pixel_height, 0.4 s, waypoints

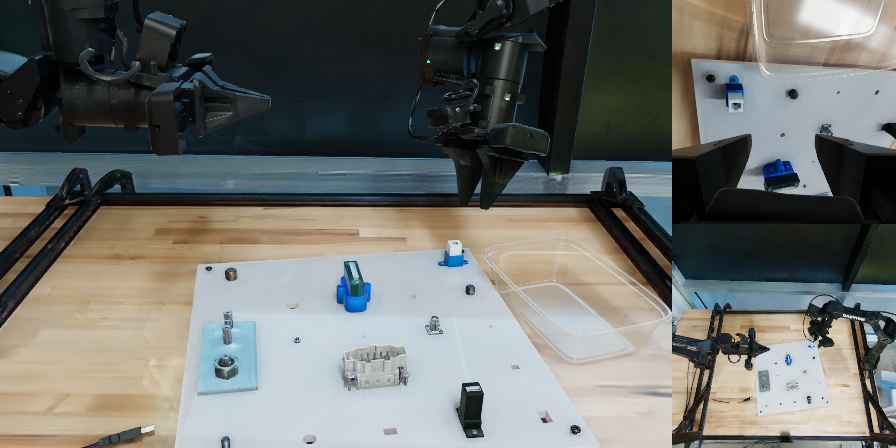R 177 329 742, -18 91 -37, 28 -31 -91, 50. Camera 464, 0 44 90, 100 0 0

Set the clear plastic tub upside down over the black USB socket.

R503195126498495487501
